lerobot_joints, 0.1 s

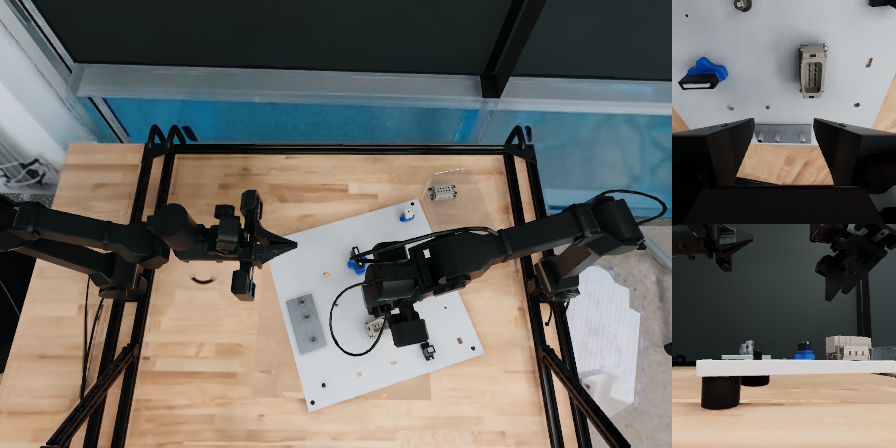R joints 13 96 79 -54 5 -2, 371 67 146, 35 -2 -94, -21 97 -10, 54. Camera 460 311 1030, 1 -42 -91, -100 -1 0
{"j1.pos": 12.5, "j2.pos": 95.9, "j3.pos": 78.8, "j4.pos": -53.5, "j5.pos": 5.1, "j6.pos": -1.6, "grip.pos": 67}

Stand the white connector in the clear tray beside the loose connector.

{"j1.pos": 13.2, "j2.pos": 103.6, "j3.pos": 85.0, "j4.pos": -60.8, "j5.pos": 2.8, "j6.pos": -2.9, "grip.pos": 65}
